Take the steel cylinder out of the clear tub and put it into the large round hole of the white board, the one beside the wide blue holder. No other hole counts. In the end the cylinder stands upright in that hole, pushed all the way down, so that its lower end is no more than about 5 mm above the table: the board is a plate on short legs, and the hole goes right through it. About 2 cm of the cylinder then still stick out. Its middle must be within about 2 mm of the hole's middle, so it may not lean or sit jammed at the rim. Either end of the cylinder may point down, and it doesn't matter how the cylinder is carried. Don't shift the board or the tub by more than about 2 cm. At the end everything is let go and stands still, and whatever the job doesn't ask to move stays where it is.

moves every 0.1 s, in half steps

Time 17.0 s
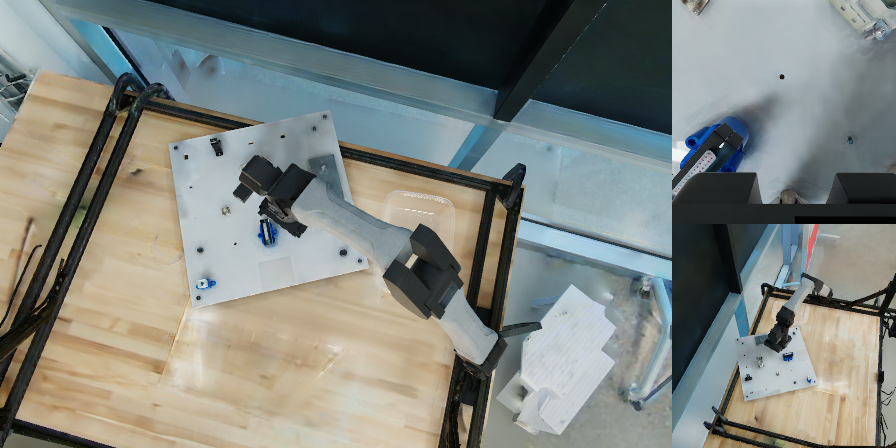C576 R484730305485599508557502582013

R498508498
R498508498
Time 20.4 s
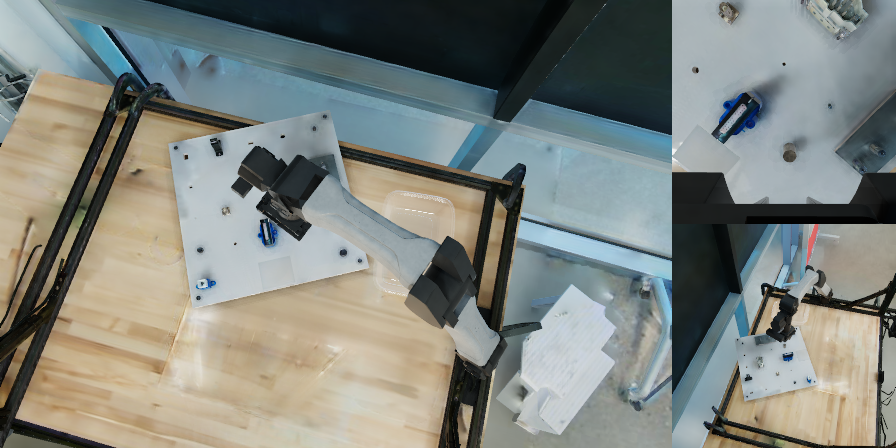C576 R487713302484598510558501582033

R502508498
R502508498
R502508498
R502508498
R502508498
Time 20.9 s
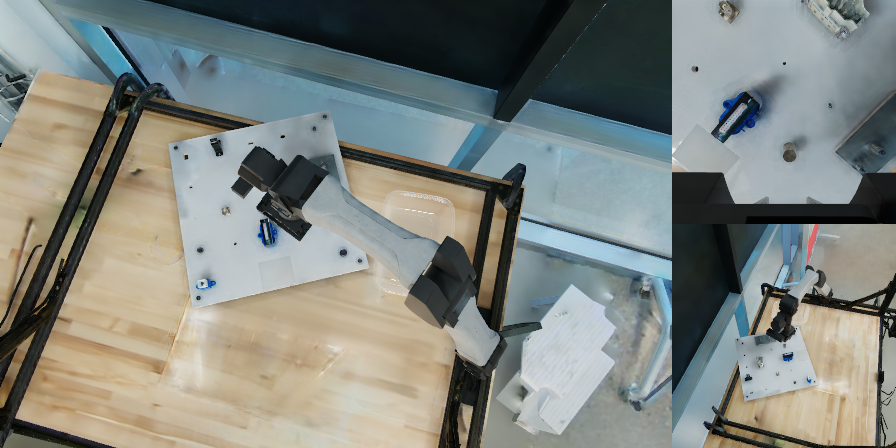C576 R487713302484598510558501582033

R500506500
R500506500
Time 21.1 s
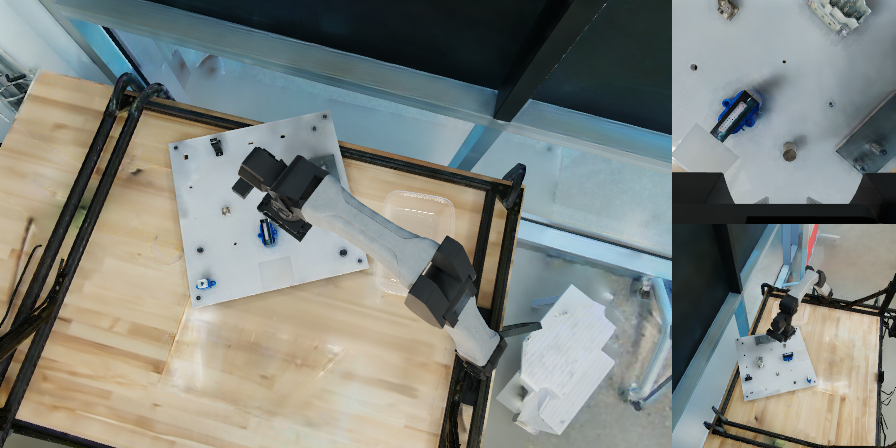C576 R487713302485598509558501582033

R498504502
R498504502
R498502502
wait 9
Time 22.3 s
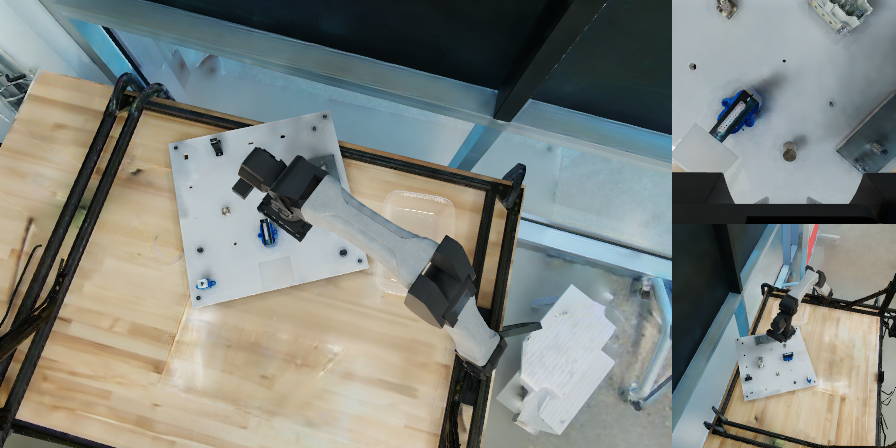C576 R487714302485598509558501582033

hold
hold
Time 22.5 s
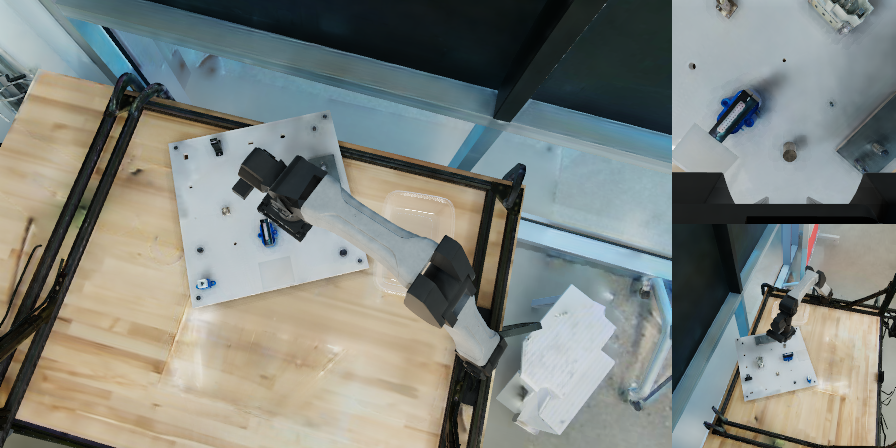C576 R487714302485598509558501582033

hold
